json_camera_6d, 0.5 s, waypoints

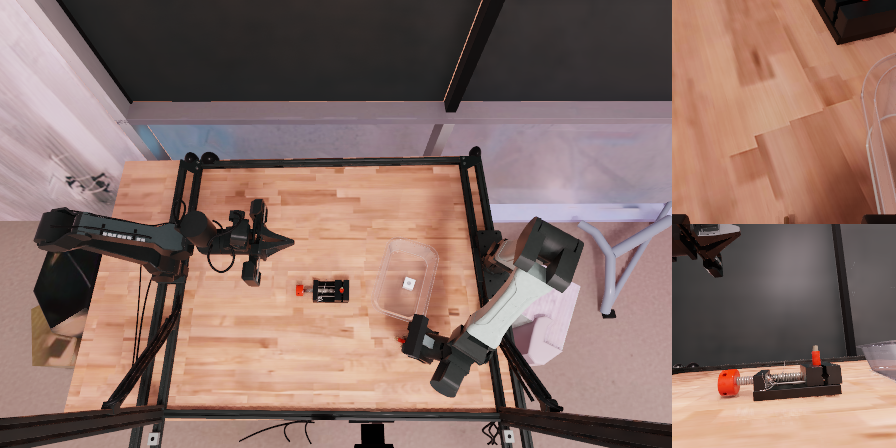R 184 311 1007, -69 1 72, 34 -88 34, 25. Camera 1068, 0 -39 -92
{"arm": {"position": [0.184, 0.311, 1.007], "rotation": [-0.636, -0.482, -0.603, 0.339, -0.876, 0.342], "gripper": 0.025}}

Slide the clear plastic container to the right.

{"arm": {"position": [0.181, 0.272, 0.954], "rotation": [-0.898, -0.363, -0.249, 0.296, -0.917, 0.269], "gripper": 0.037}}
